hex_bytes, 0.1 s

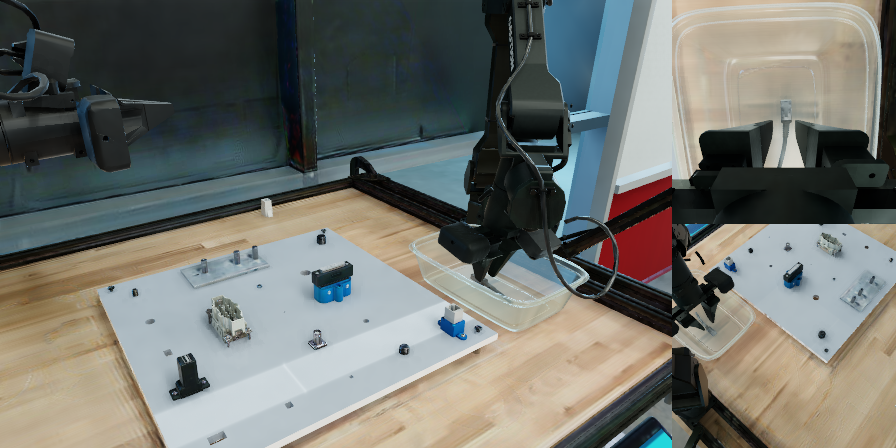R 221 366 668, -11 98 15, 85 1 53, 23. Camera 396, 0 40 92, 100 0 0

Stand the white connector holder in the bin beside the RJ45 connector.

8417DD72380776F7EEB3B
